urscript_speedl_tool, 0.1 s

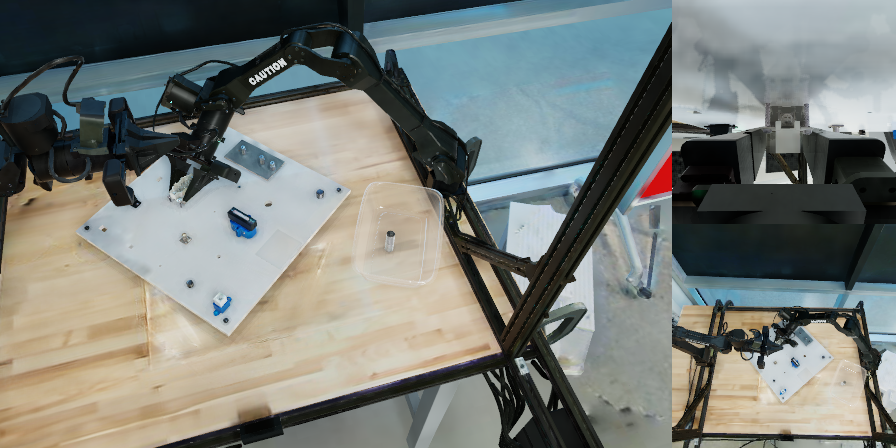R -308 844 701, -43 54 -72, 86 0 -51, 31. Camera 892, 0 80 59, 100 0 0

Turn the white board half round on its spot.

speedl(in_tool([-0.031, 0.008, 0.039, -0.52, 0.01, -0.31]), a=5)
rq_move(255)
